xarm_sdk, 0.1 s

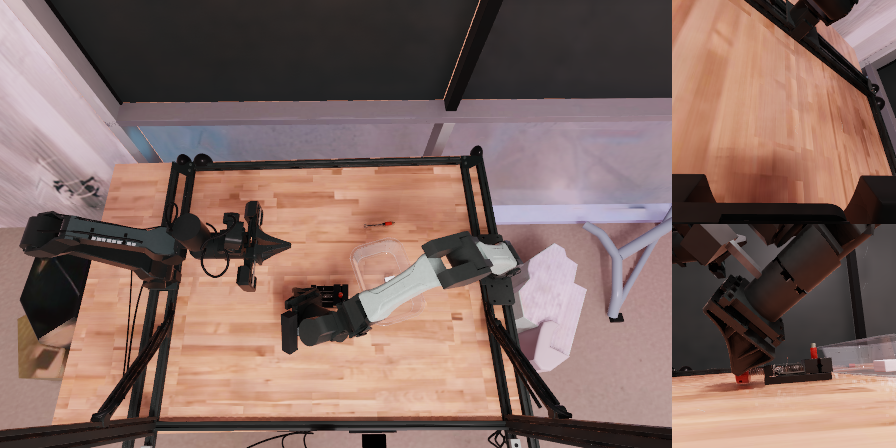R 540 76 38, 76 -43 -49, -2 -76 65, 40. Camera 447 323 1062, -1 -41 -91, -100 1 1
arm.set_servo_cartesian([540.1, 76.1, 38.2, 126.9, -35.7, 36.5])
arm.set_gripper_position(458)

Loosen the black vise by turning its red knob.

arm.set_servo_cartesian([535.5, 76.0, 26.9, 128.1, -34.4, 36.9])
arm.set_gripper_position(457)
